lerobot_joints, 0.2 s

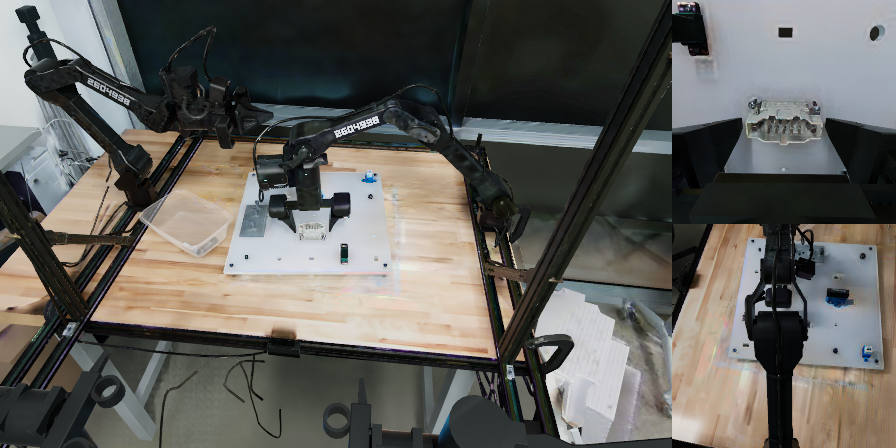R joints 11 135 116 -73 0 94, 442 89 56, -4 0 -100, 99 12 -4, 79. Camera 308 821 760, 8 -73 -68, -99 -11 0
{"j1.pos": 11.1, "j2.pos": 135.5, "j3.pos": 116.1, "j4.pos": -72.7, "j5.pos": -0.3, "j6.pos": 94.4, "grip.pos": 98}

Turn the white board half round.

{"j1.pos": 11.1, "j2.pos": 135.2, "j3.pos": 114.1, "j4.pos": -70.6, "j5.pos": -0.2, "j6.pos": 94.3, "grip.pos": 100}
